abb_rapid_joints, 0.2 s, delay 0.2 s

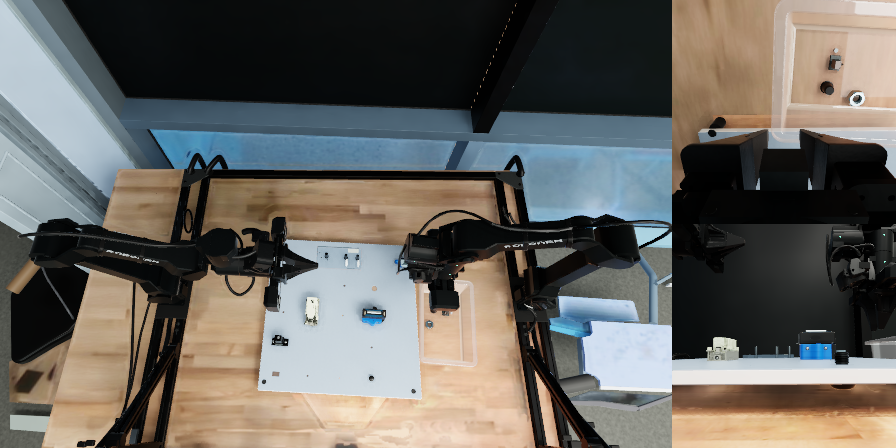R joints -5 84 59 -61 0 -4, 255 -24 100, 7 -1 -100, 2 100 -1, 27. Camera 485 293 1079, 1 -42 -91, -100 -2 0
MoveAbsJ [-5.1,84.4,59.3,-61.1,0.2,-4.2], vmax, fine, tool0;
g_MoveTo 26.7;

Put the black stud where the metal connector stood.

MoveAbsJ [2.1,77.3,50.7,-58.0,0.9,4.1], vmax, fine, tool0;
g_MoveTo 26.0;
